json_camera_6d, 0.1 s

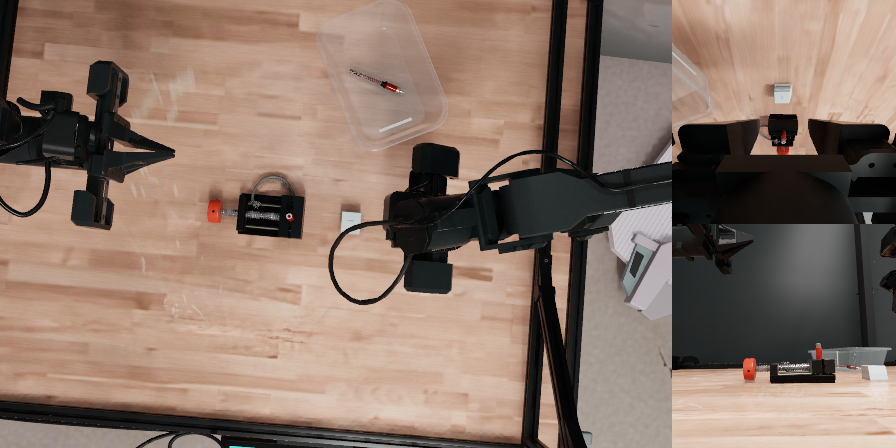R 89 -4 926, -49 3 87, -7 99 -7, 50. Camera 1054, 0 -8 -100
{"arm": {"position": [0.089, -0.004, 0.926], "rotation": [0.871, 0.101, 0.481, -0.075, 0.995, -0.073], "gripper": 0.050}}

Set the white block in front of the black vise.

{"arm": {"position": [0.094, -0.005, 0.920], "rotation": [0.863, 0.108, 0.494, -0.084, 0.994, -0.072], "gripper": 0.051}}
